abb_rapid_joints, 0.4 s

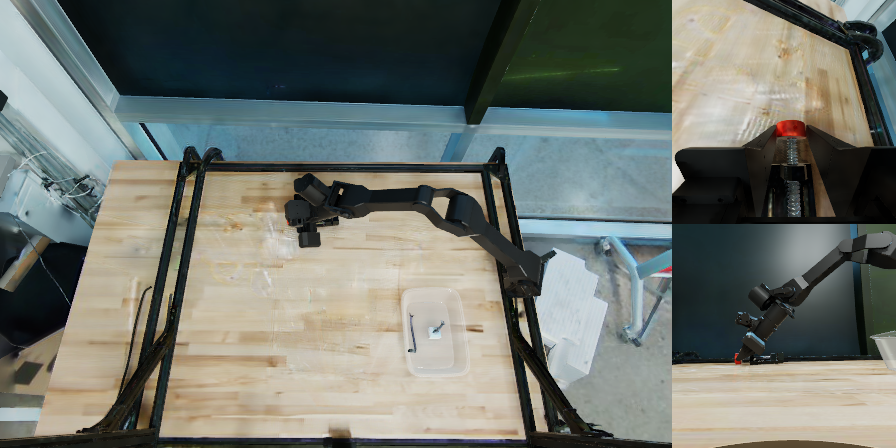R joints -19 142 108 -12 -4 -30, 601 -189 28, 68 -15 -72, 11 -95 30, 33. Camera 476 306 1034, 0 -43 -90, -100 -1 0
MoveAbsJ [-18.6,142.4,107.9,-11.9,-4.4,-29.7], vmax, fine, tool0;
g_MoveTo 32.6;

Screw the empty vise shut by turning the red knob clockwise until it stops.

MoveAbsJ [-18.1,141.9,106.0,-9.6,-2.6,-31.0], vmax, fine, tool0;
g_MoveTo 47.6;
